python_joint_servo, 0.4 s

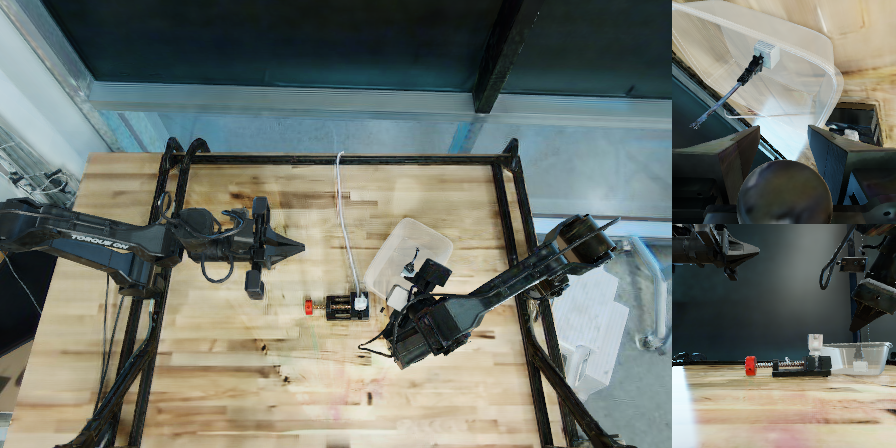R joints 27 104 68 -58 45 52, 326 31 104, 28 -65 -71, 48 74 -48, 45. Camera 480 312 1023, -1 -43 -90, -100 0 1
arm.servo_j([0.474, 1.808, 1.194, -1.015, 0.784, 0.906])
arm.gripper.move(0.045)

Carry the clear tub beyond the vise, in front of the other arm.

arm.servo_j([0.481, 1.916, 1.294, -1.016, 0.787, 0.914])
arm.gripper.move(0.046)
